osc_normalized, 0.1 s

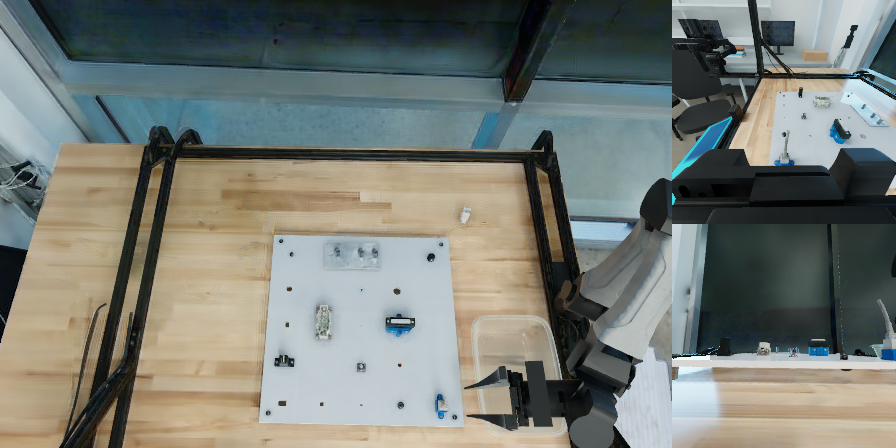R 240 200 98, 93 0 -36, 1 -100 1, 42. Camera 484 285 1009, 0 -42 -91, -100 -2 1

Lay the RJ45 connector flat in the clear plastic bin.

[0.036, 0.022, -0.009, 0.025, 0.002, 0.014, 0.13]
